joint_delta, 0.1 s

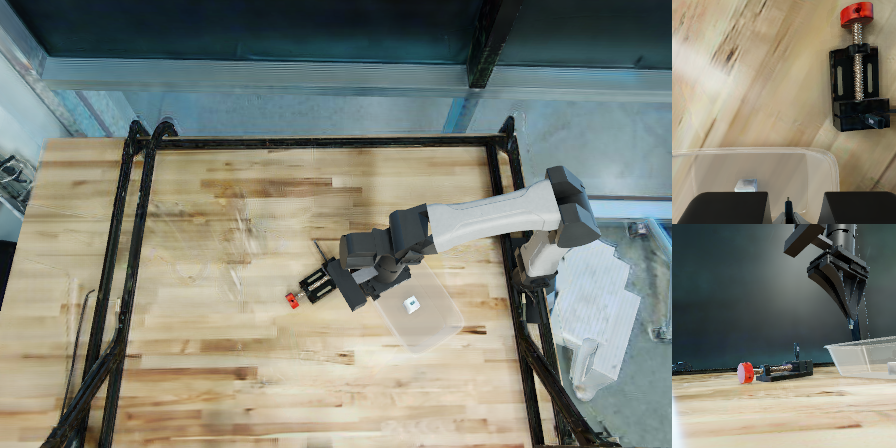R joints 5 99 82 -62 -4 -24, 320 25 118, 18 10 -98, 49 -87 0, 5. Camera 441 317 1080, -1 -39 -92, -100 1 1

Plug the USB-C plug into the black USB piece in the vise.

R470575604478489464495
